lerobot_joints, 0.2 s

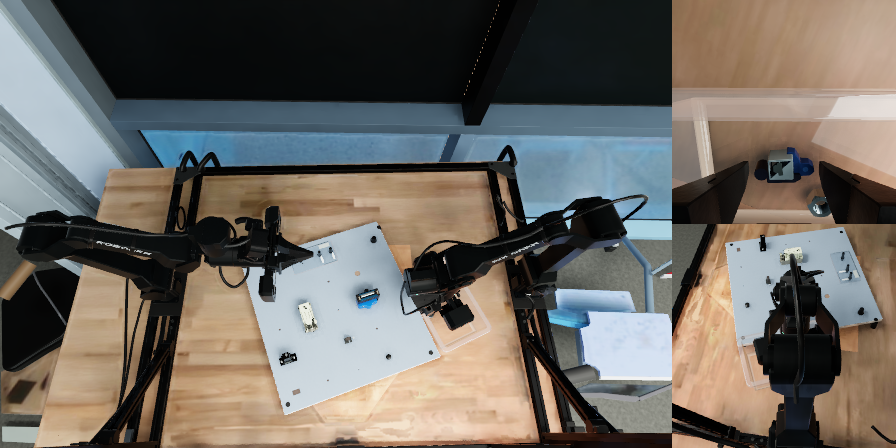R joints 8 90 44 -45 1 -16, 227 26 18, 0 -2 -100, -41 91 -2, 51. Camera 482 327 1047, 0 -44 -90, -100 1 0
{"j1.pos": 7.6, "j2.pos": 89.7, "j3.pos": 43.9, "j4.pos": -44.7, "j5.pos": 1.1, "j6.pos": -16.4, "grip.pos": 64}

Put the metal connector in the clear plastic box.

{"j1.pos": 7.6, "j2.pos": 87.6, "j3.pos": 46.7, "j4.pos": -49.4, "j5.pos": 1.1, "j6.pos": -16.2, "grip.pos": 64}
